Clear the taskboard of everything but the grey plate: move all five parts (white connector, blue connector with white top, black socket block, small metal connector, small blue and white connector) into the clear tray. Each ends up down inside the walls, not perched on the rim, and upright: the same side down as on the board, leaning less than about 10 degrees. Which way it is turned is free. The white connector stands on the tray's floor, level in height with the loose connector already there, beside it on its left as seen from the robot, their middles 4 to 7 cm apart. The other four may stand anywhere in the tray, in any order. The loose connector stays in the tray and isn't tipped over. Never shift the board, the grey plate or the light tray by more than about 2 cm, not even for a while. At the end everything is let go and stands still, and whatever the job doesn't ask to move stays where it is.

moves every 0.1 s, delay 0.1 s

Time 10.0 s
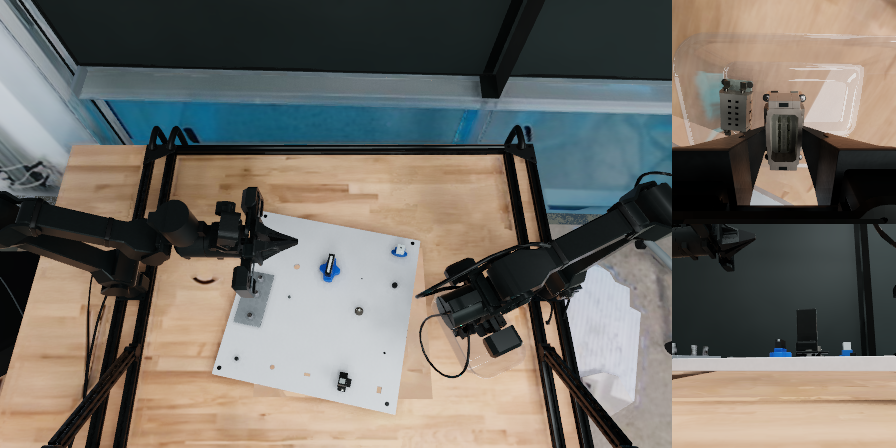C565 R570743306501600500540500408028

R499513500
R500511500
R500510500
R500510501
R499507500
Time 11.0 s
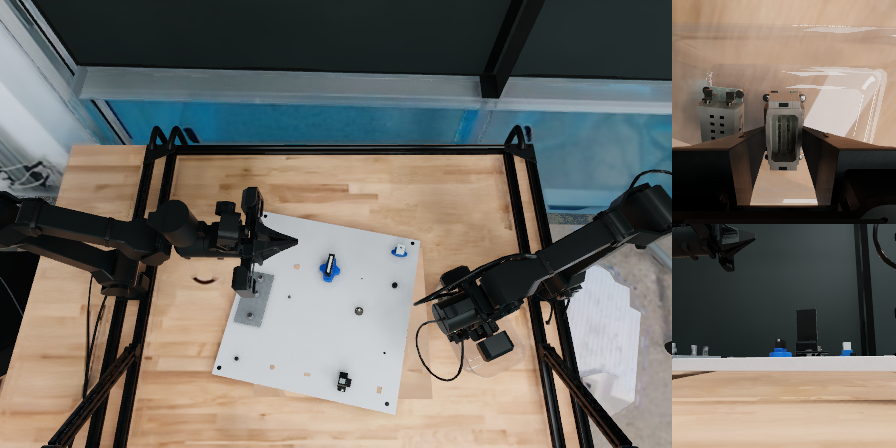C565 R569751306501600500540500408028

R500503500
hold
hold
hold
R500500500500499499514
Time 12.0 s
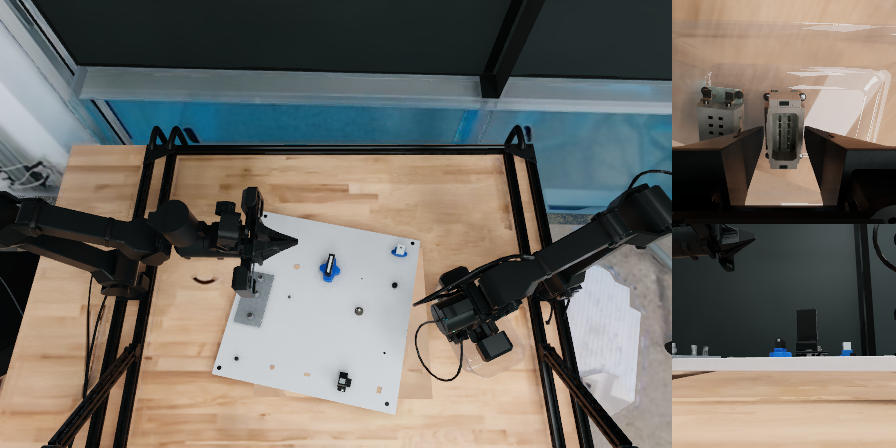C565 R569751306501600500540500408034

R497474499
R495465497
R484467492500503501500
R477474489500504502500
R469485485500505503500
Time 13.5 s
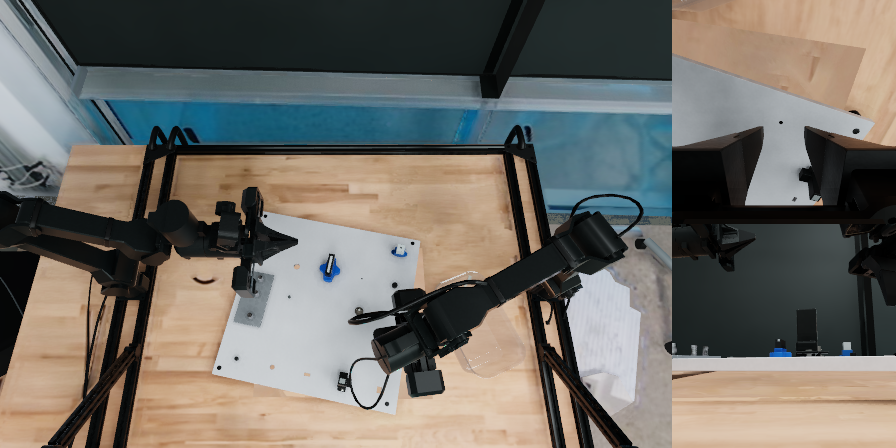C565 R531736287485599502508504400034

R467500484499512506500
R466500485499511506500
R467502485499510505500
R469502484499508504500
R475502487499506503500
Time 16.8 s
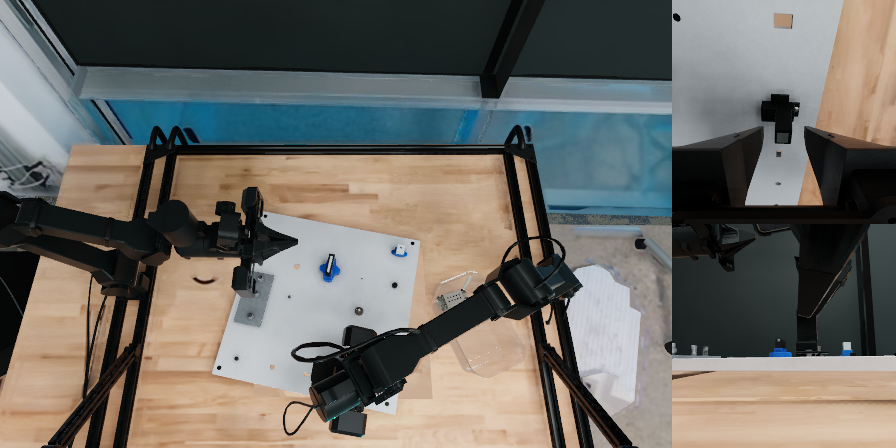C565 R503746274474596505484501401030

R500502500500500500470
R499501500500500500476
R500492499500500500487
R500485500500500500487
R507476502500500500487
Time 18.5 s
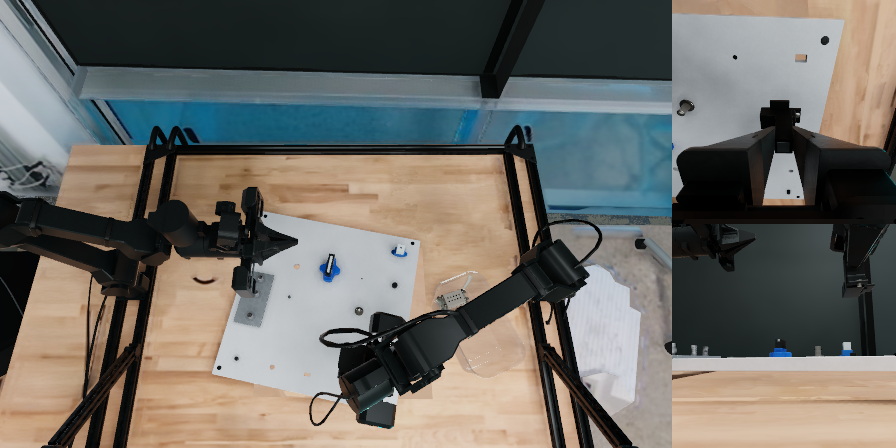C565 R518731277474597506480501402013

R534502508500507500490
R533500509500507500490
R533500508500507500490
R533501508499507500490
R533501508500508500490
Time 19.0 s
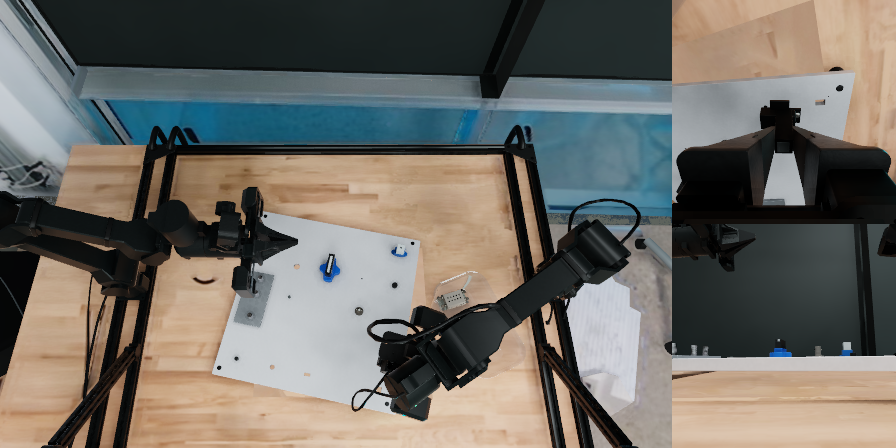C565 R535732281476597509468501405013

R533501509500509500490
R533500508500508500490
R533499508500508500490
R532500508500509500490
R533500508500508501490
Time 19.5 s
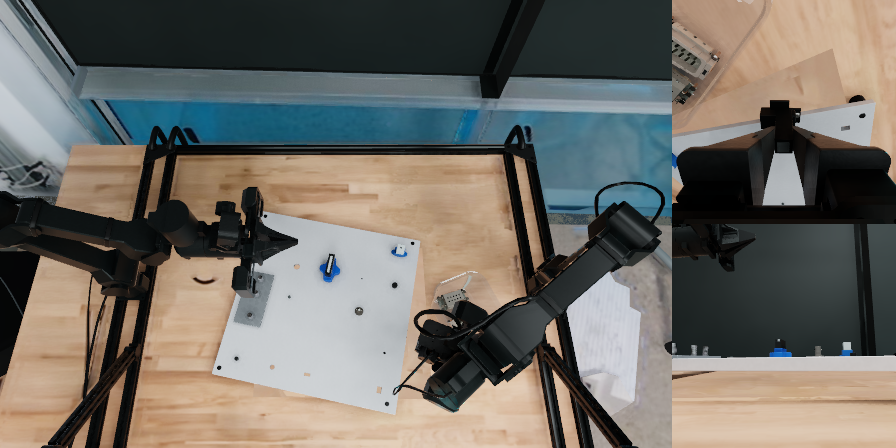C565 R552732285477597512455501411013

R533500509500507501490
R533499508500506500490
R534500508500505500490
R534501509500504500490
R533502509500504500490
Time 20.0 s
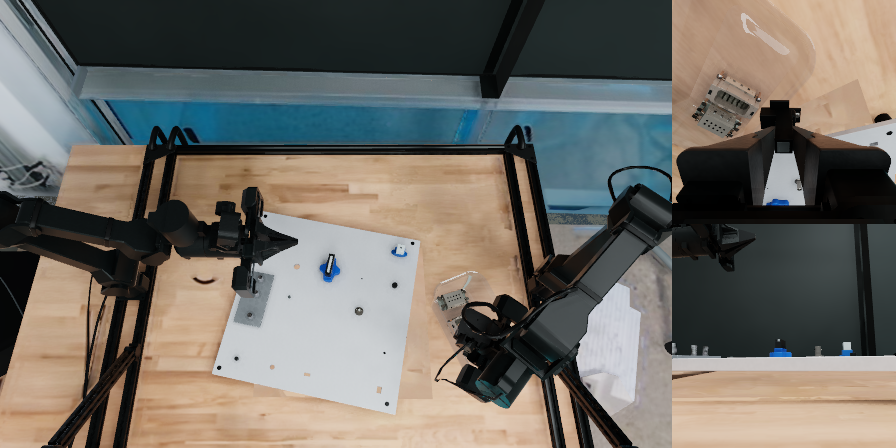C565 R568732289477596515447500415013

R532507509500504500490
R531511508500504501490
R522520505
R513525503
R505518501
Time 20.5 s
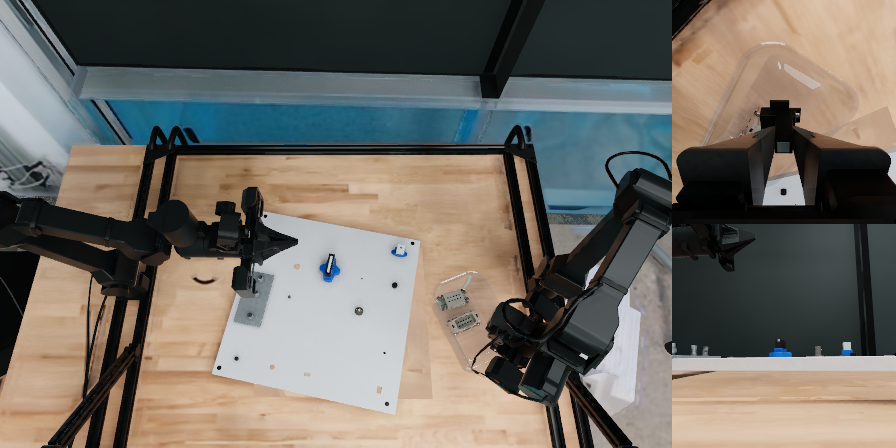C565 R581739292477596516443500418013

R501515500
R499517500
R500519501
R500512499
R499510499
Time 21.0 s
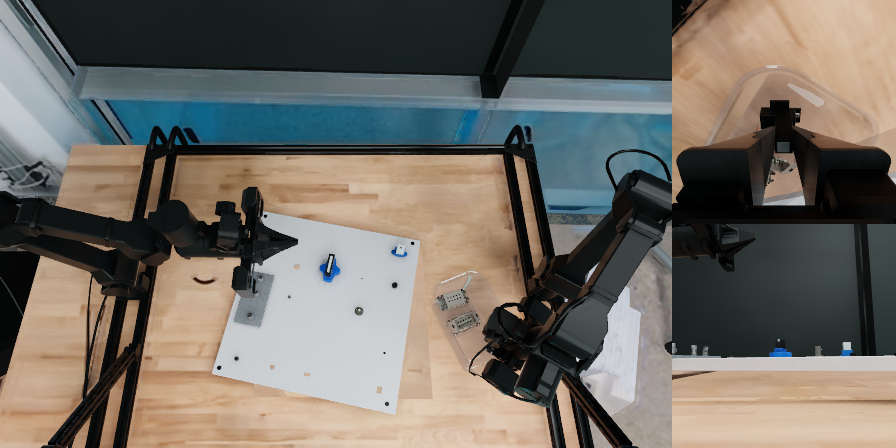C565 R581746292477596516443500418013

R499508499
R500508500
R500507500
R500506500
R500506501
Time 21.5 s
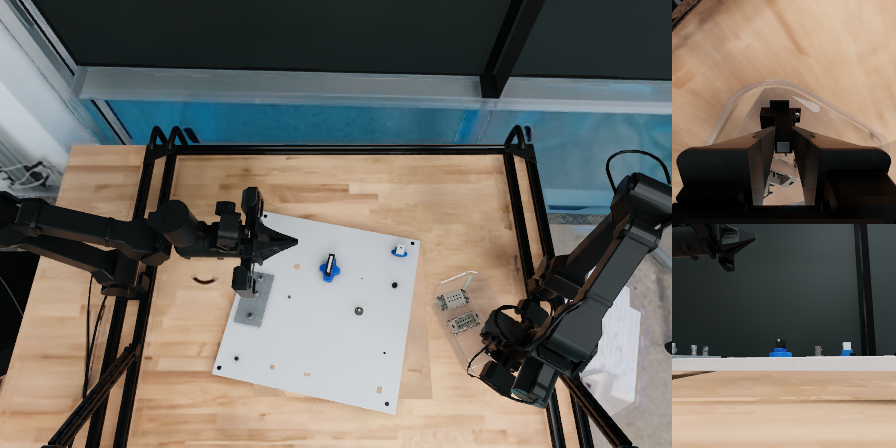C565 R581750292477596516443500418013

R500504501
R500504501
R499503500
R500503500
hold
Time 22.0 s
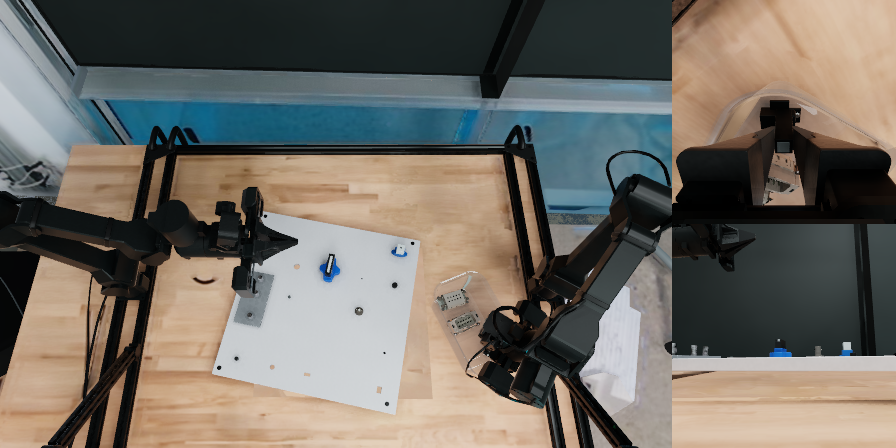C565 R581752292477596516443500418013

hold
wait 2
R500500500500501500514
R500500500500501500506
hold
R500499500
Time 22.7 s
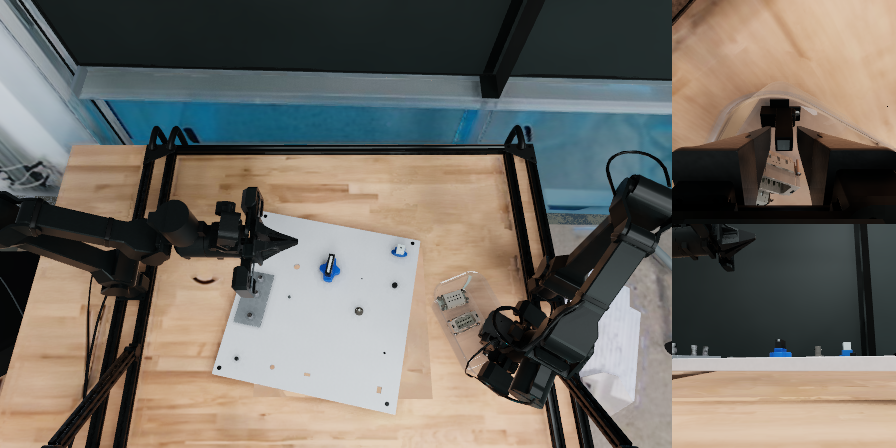C565 R581752292477596516442500419020

R500493501
R500487500
R499473499
R498463499
R490464502499499499500
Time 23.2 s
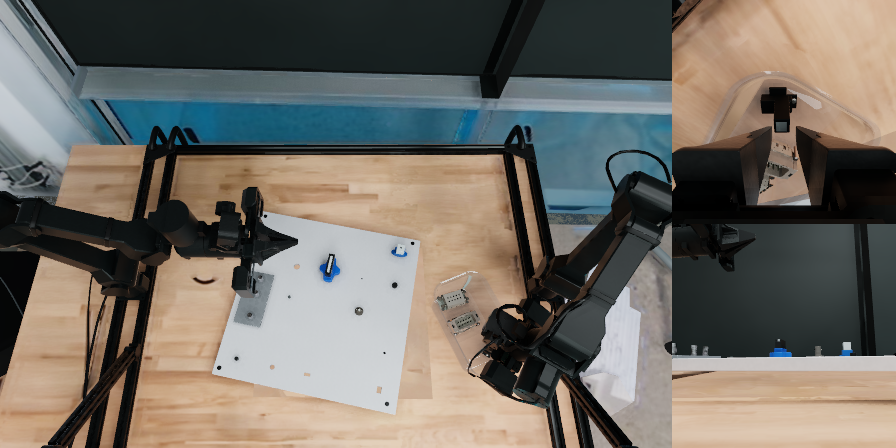C565 R581743292477596516442500419019

R482469505499498498500
R473480507499497498500
R470488508500497498500
R468496509500496498500
R468499508499496497500
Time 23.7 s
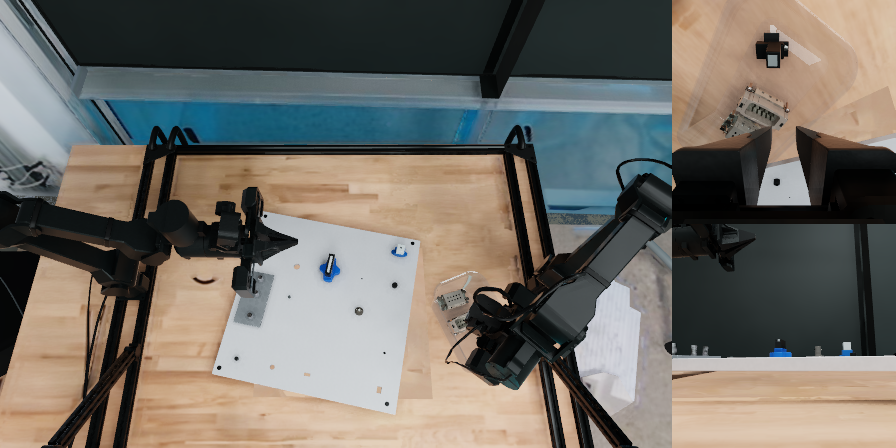C565 R569734296480597515445502416019

R467500509499496497500
R467499508499495497500
R467499509499493496504
R466499509498493495500
R467500508498492494507
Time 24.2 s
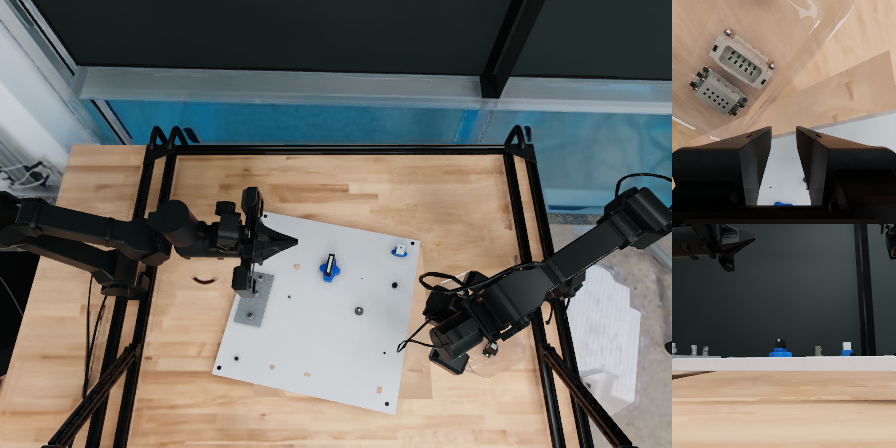C565 R552734300486598511454503411022

R467499508498492495505
R467500509497491495507
R467501509497491495500
R468502508497492495506
R467503508498492495500
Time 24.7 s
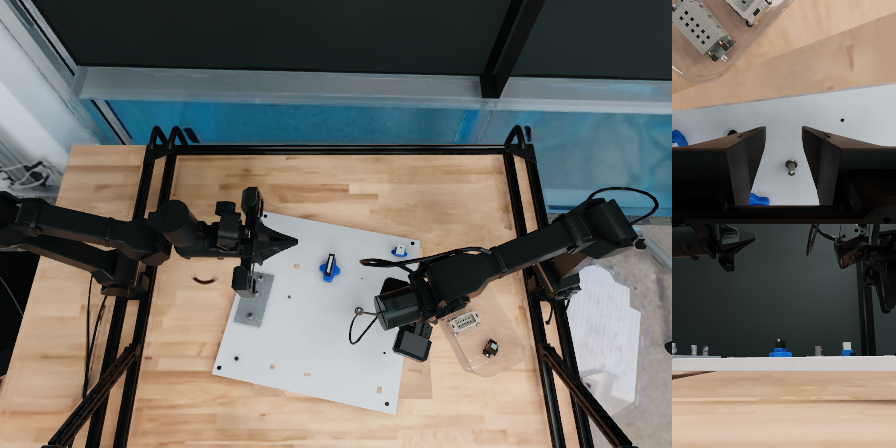C565 R536735305494600505468503405031

R468506509498493496500
R467507508498494497500
R481504504498496498500
R484506505499498499500
R483508504499498499500
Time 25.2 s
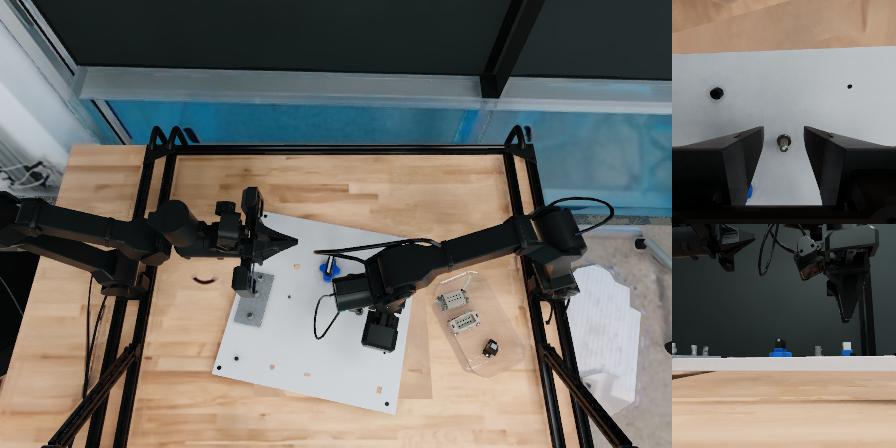C565 R524737308499600502476501403033

R481508505499498499500
R489504503
R492504502
R492505502
R491505502
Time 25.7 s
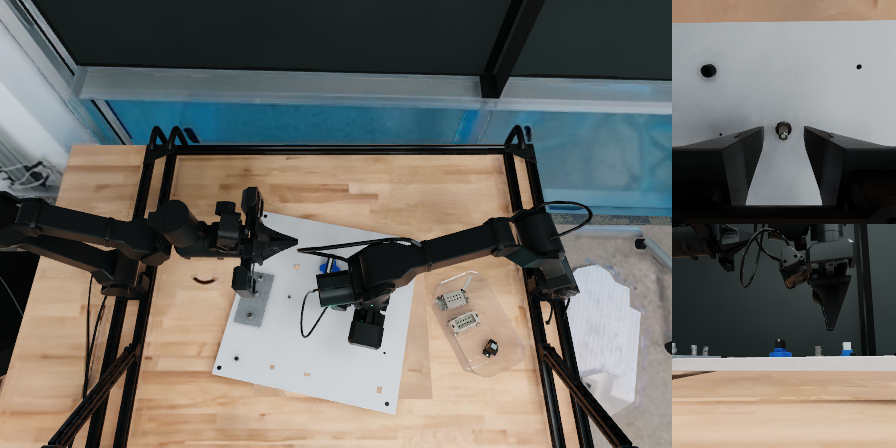C565 R517741310500600501478501402033

R492504502499500499500
R494503501
R494503501
R495502501
R494502501
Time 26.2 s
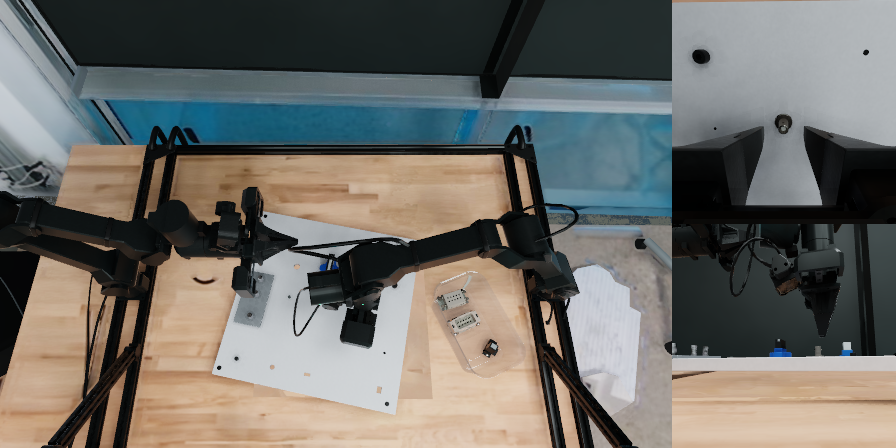C565 R514743311501600500478501402033

R495502502
R497501501
hold
hold
hold
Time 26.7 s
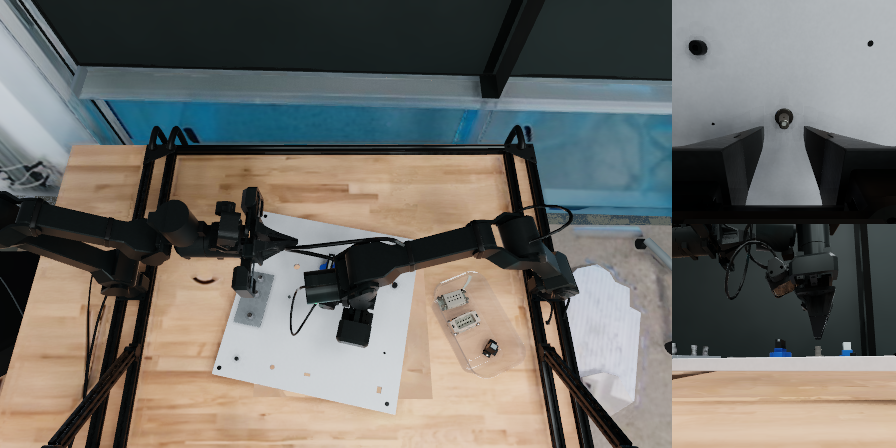C565 R513744311501600500478501402033

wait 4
R501505500
R500509499
R500514500
R500513500
R500510500500499500492
R500508500500499500492
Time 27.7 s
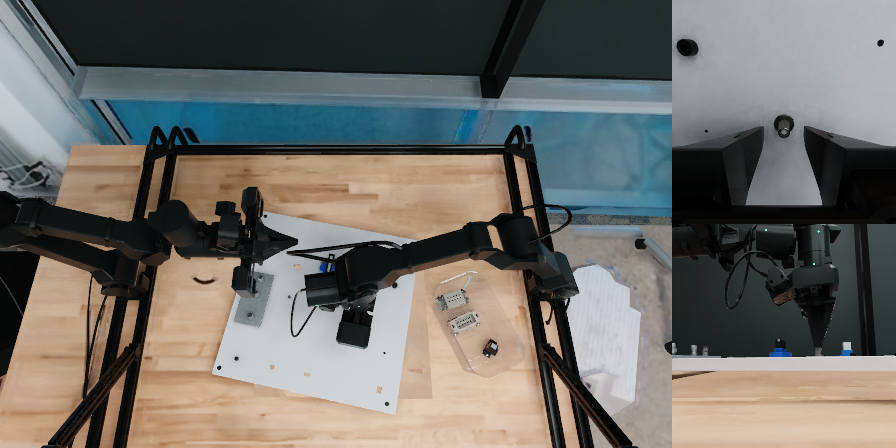C565 R513748311501600500478500402032

R501505500500499500469
R501503501500500500473
R500494500500501500485
R500487500500501499486
R505477499500500500486
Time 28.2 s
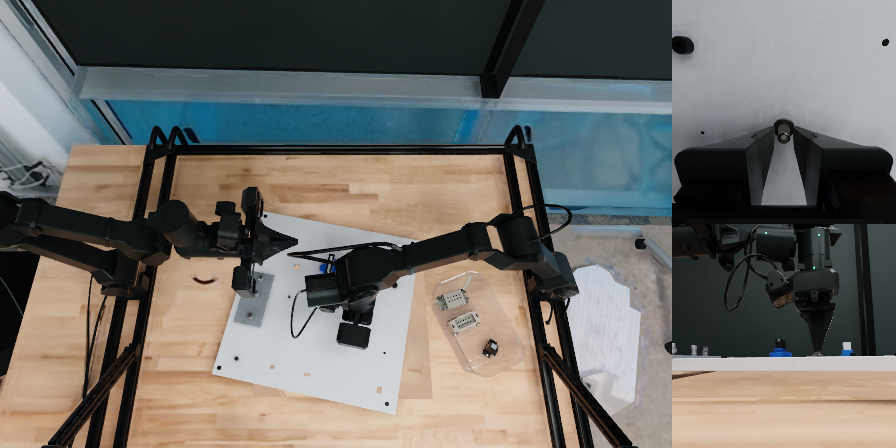C565 R513748311501600500479500402015

R513472499
R525471497
R534472496
R523484497
R507495499
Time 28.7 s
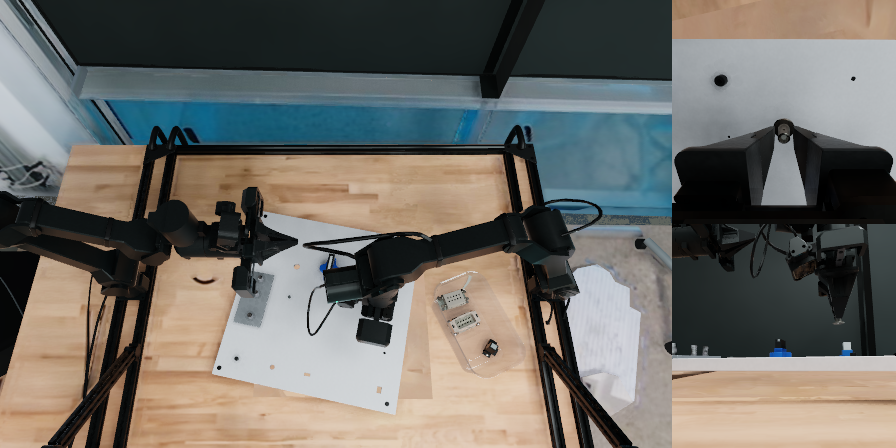C565 R524734309501600500480501402015

hold
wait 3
R514500499500498500490
R528502498500496500490
R535502496500494500490
R536502496500493500490
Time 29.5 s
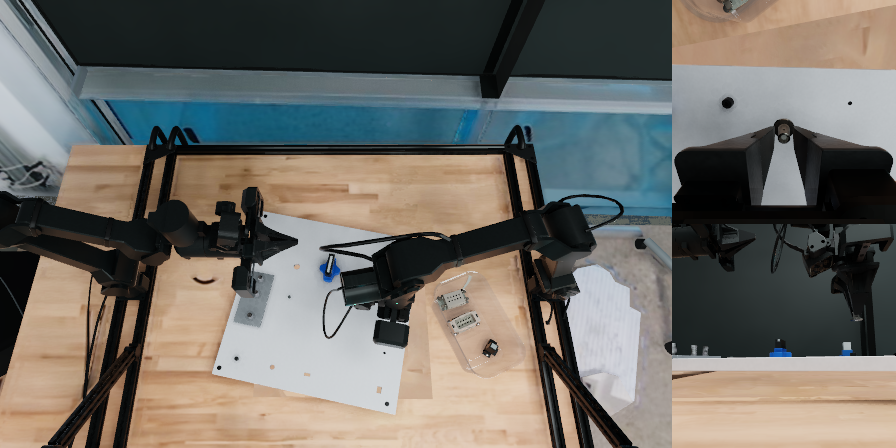C565 R532735309501600500484501401015

R536502497500493500490
R535502496500493500490
R535501497500493500490
R535501496500492500490
R535501496500492500490
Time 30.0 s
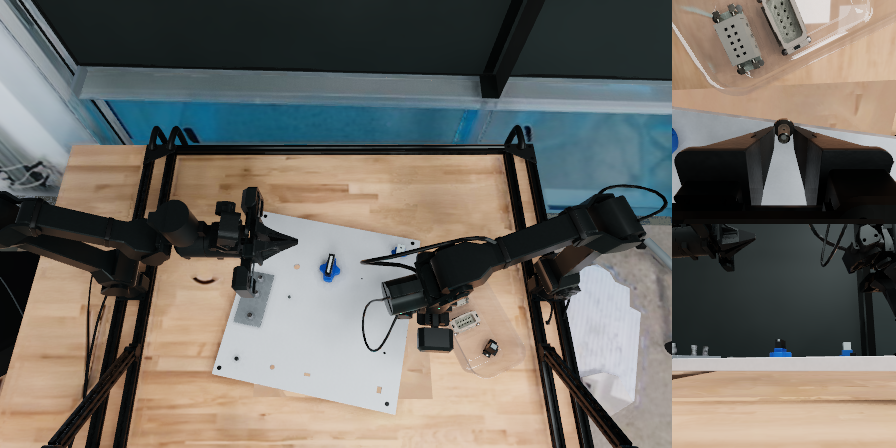C565 R550735307501600500496500400015

R534500496500493500490
R536500496500495499490
R536501497500495500490
R535502497500496500490
R534502496500497500490
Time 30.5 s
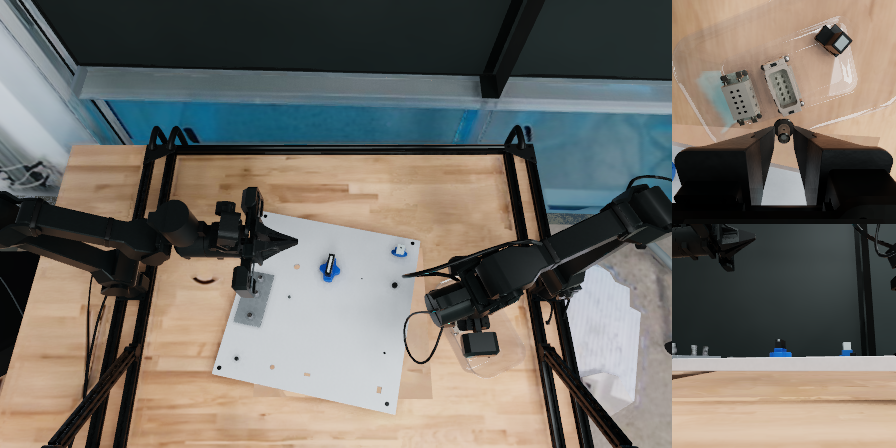C565 R567735305501600500507500400015

R534506496500497500490
R534510497
R524519497500498500490
R515525498
R507517499
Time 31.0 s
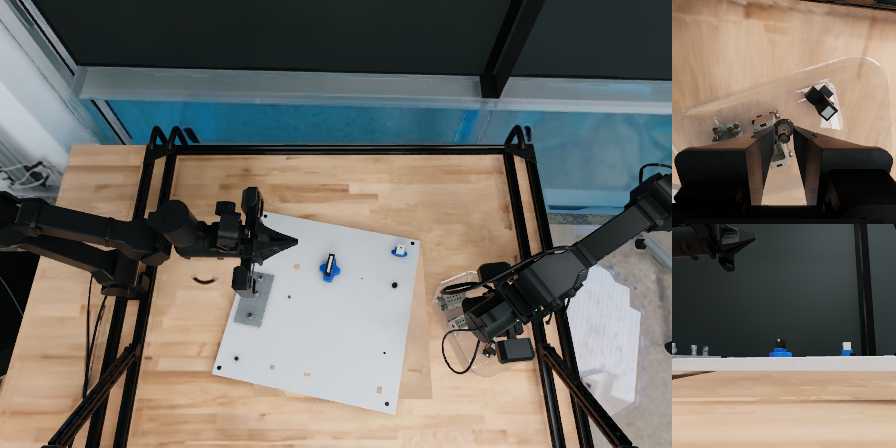C565 R580741303501600501510501401015

R503516499
R499517499
R500519501
R500513500
R500511500
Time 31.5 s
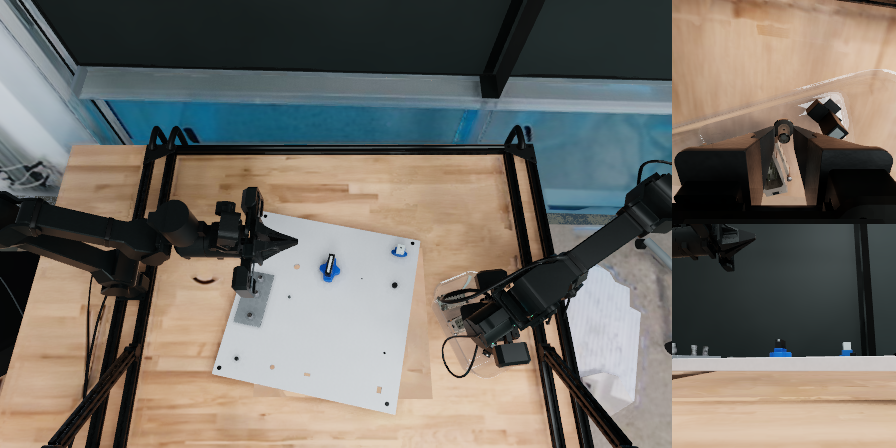C565 R581750303501600501511501401015

R500509500
R500509500
R499507500
R500507500
R500506500
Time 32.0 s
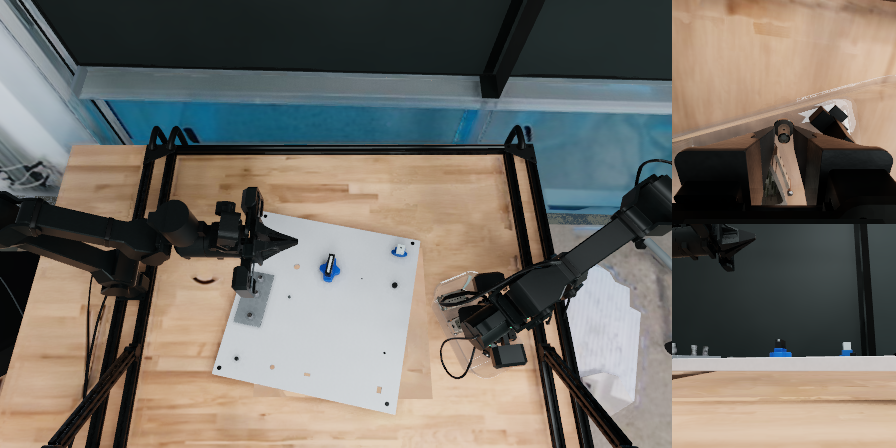C565 R581754303501600501511501401015

R500505500
R500504500
R501504500
R501502500
hold
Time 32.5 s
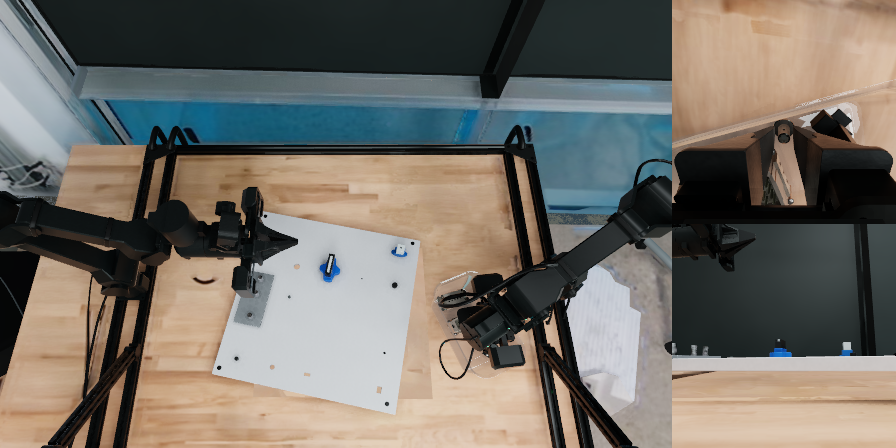C565 R581756303501600501511501401015

hold
hold
R499500500500499500514
R500501500500499500507
R500500500500500500505
hold
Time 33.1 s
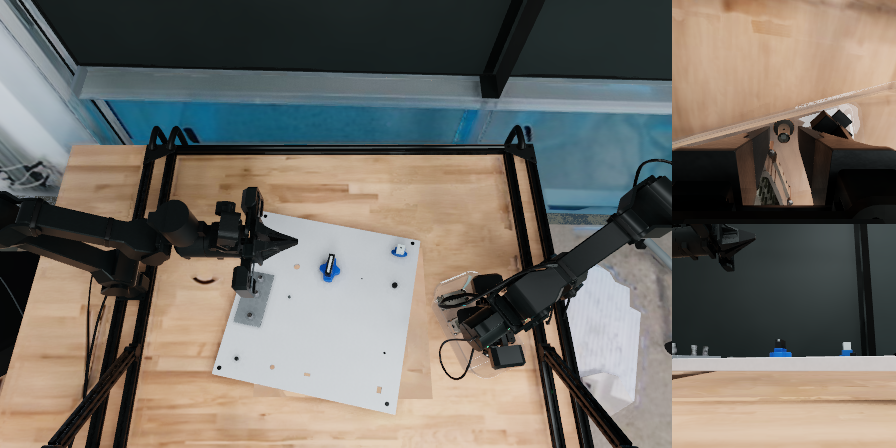C565 R581756303501600501511501401022

R500493499
R500487500
R499472500
R499462501
R490461503
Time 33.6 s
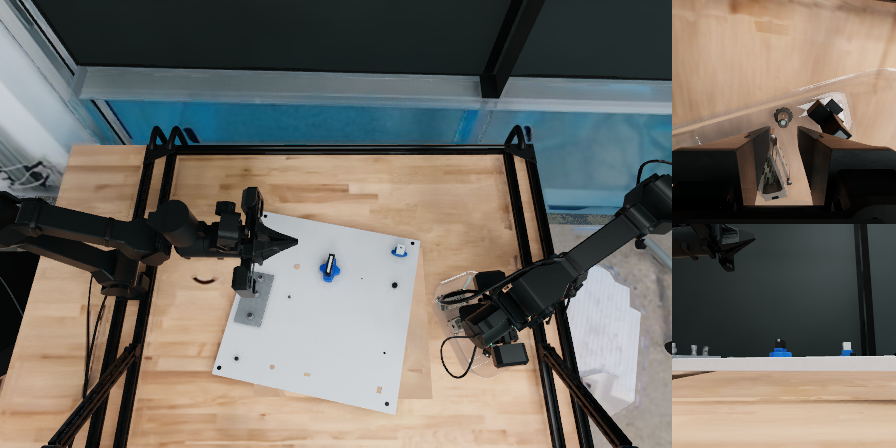C565 R581746303500600500511500401022

R483466506500501501500
R474477508500501503500
R470486510501502503500
R468494513501502503500
R466497513500502503500
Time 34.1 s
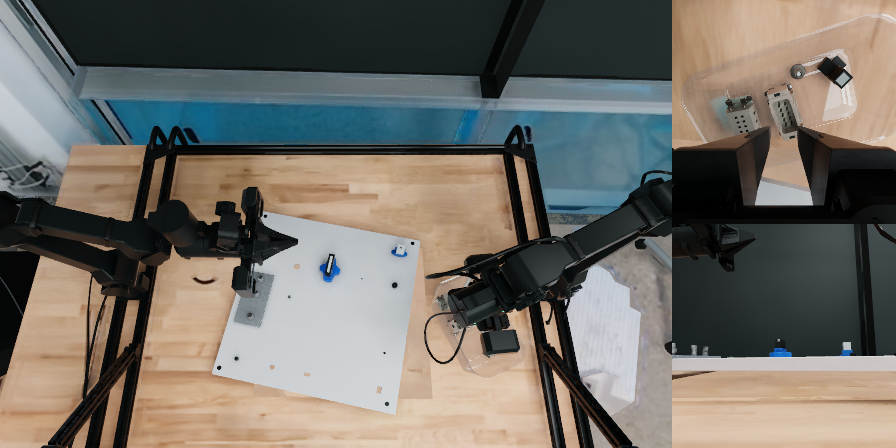C565 R571736307498600501508501400022

R466499513501503504500
R465500512501503504500
R465499512501504505507
R465500513501504505507
R466500513501505506512
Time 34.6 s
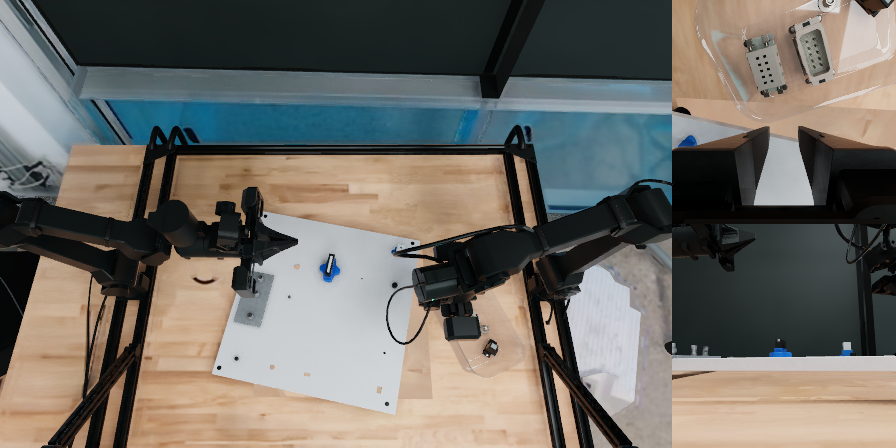C565 R552735314490599503502503400027

R465500513500504507508
R466500512500505507512
R466500512500505506508
R465499512501505506512
R465499513501505507508
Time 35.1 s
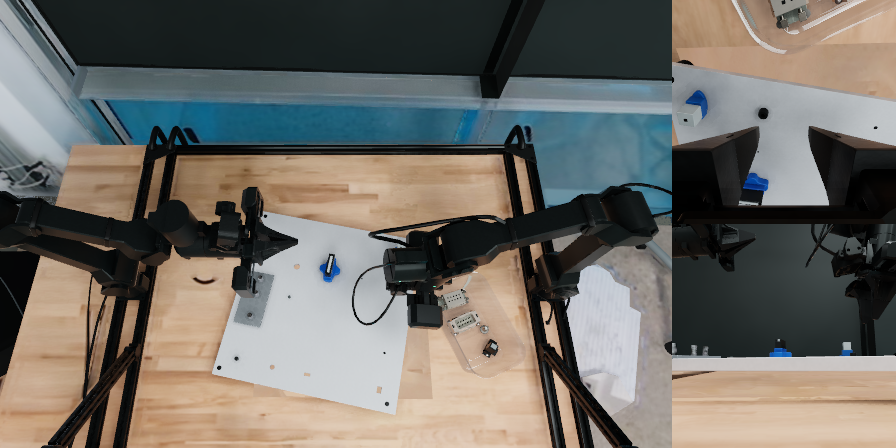C565 R535735320480598505493503400044

R465500513500505507512
R466501513500505506508
R466500513500504506510
R465500512500504507507
R466501513500504506509
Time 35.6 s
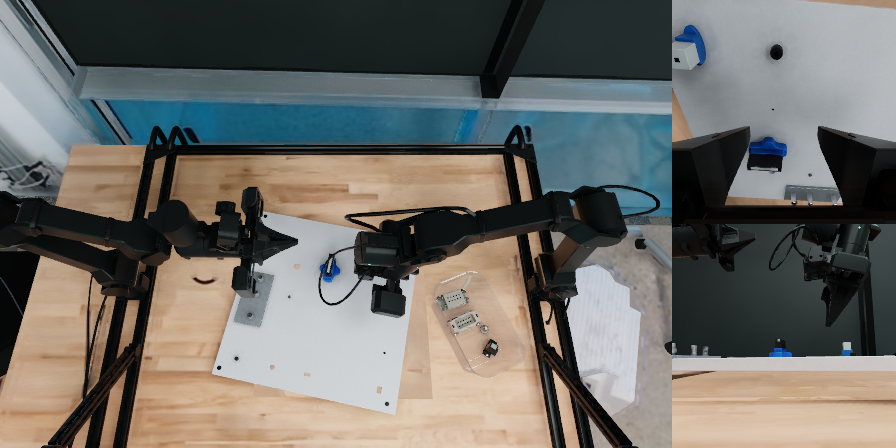C565 R518736326469595507485502401059

R465501513500504505506
R480502508500502503500
R483502506500501502500
R481503507500501502500
R479502508499502503500
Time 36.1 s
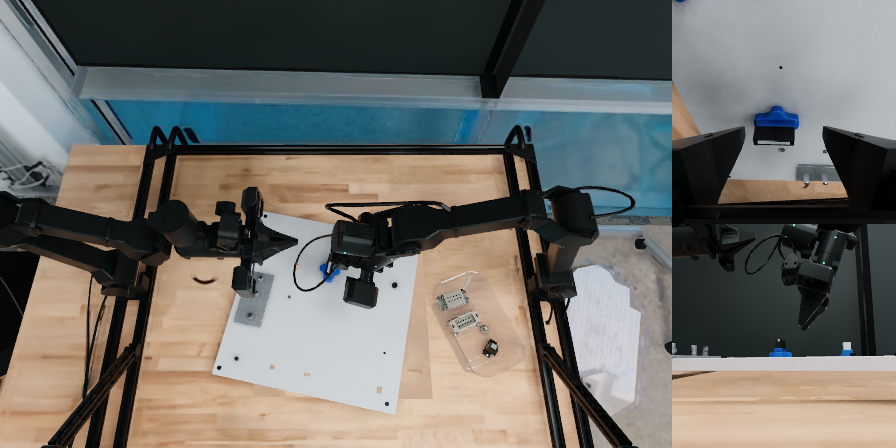C565 R506737331464593508481501402065

R488501505
R490501504
R490502503
R490503504
R491501503500501501500
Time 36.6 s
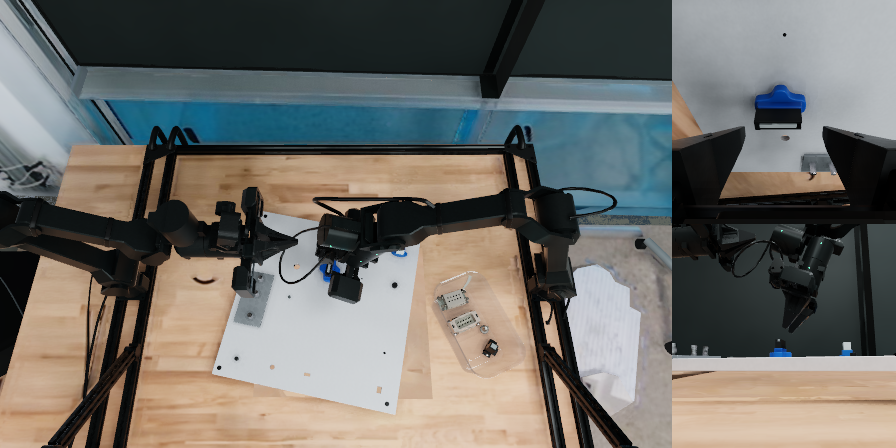C565 R500738333462592508479500402065

R493502503
R493501502
R494501503
R494501503
R495501502
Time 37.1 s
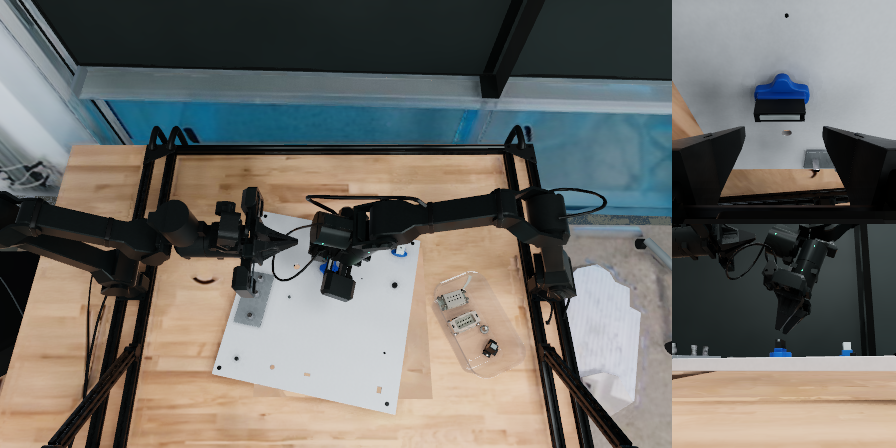C565 R497738334462592509479500402065

R498501501
R499502501
hold
hold
hold
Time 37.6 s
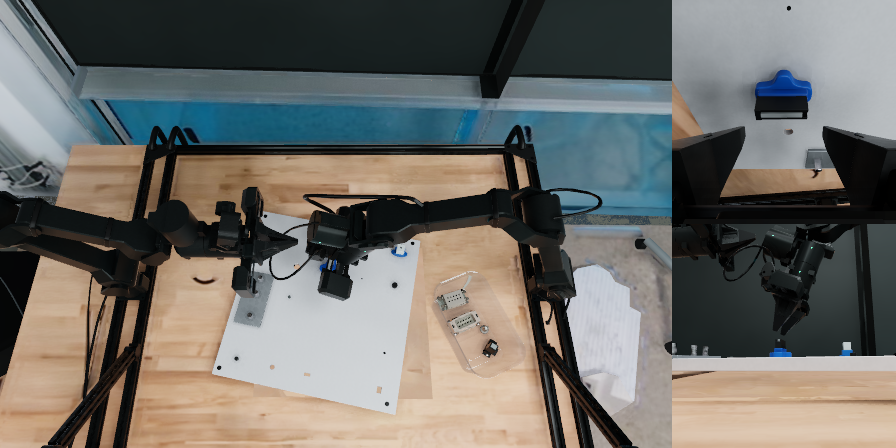C565 R496738335462592509479500402065

hold
R500506499
R501513500
R500515500
R500516500
R500513499500500500492
R500509500500500500492
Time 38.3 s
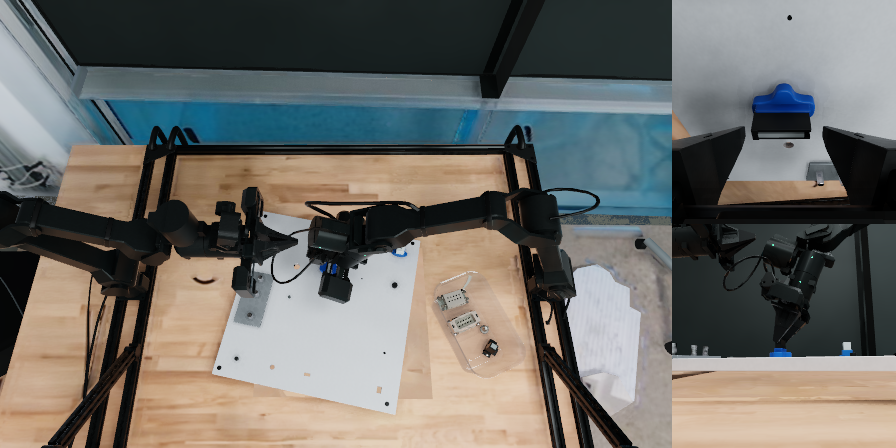C565 R496745335462592509479500402063

R499503500500500501471
R500501500500500501475
R501494500500500500484
R499484501500500500487
R505476498500500500487
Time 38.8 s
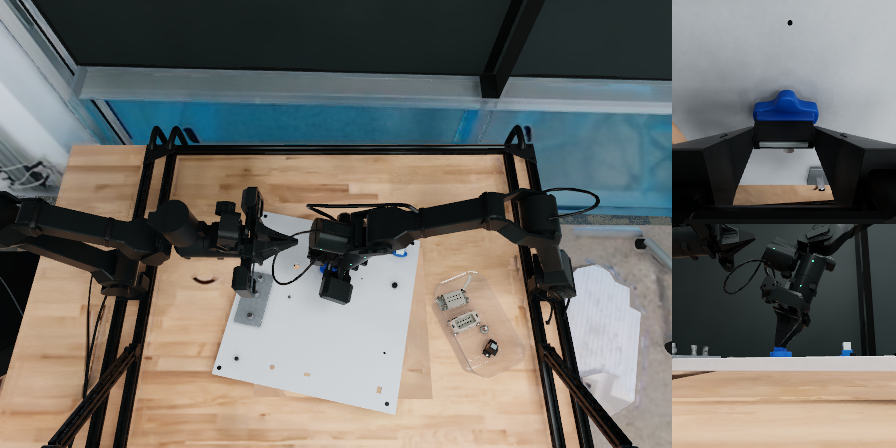C565 R496745335462592508479500402047

R509470494500500501487
R521468489
R530471484
R521483489
R508494497
